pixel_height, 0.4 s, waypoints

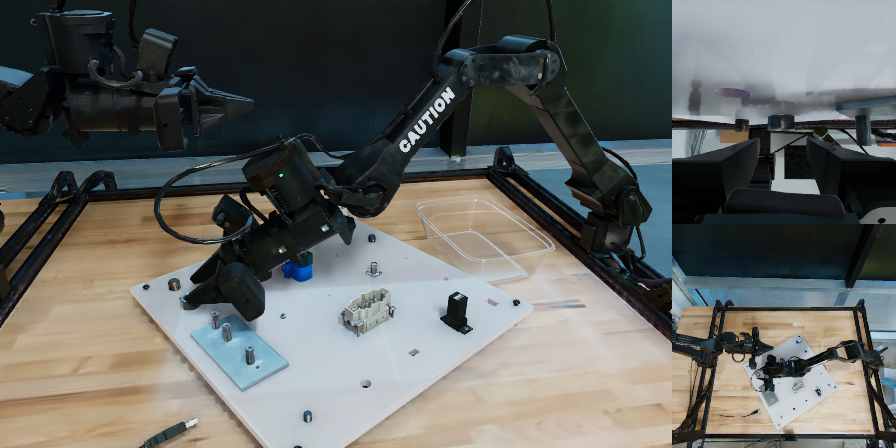R -175 359 539, -87 49 -10, 11 0 -99, 41. Camera 415, 0 45 89, 100 0 0

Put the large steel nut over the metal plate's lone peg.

R192298041500499500501
